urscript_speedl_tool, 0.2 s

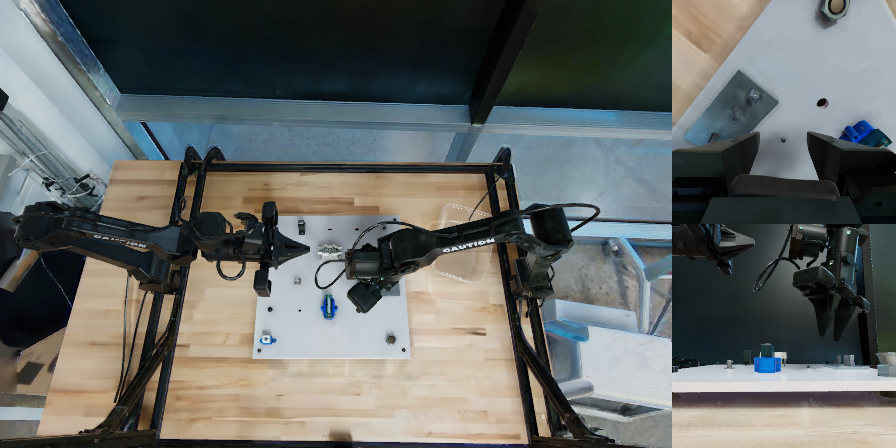R 95 954 281, -16 99 2, -72 -10 -69, 45. Camera 1050, 0 91 42, 100 0 0

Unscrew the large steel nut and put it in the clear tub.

speedl(in_tool([0.064, 0.023, -0.005, 0.10, 0.01, 0.70]), a=5)
rq_move(112)
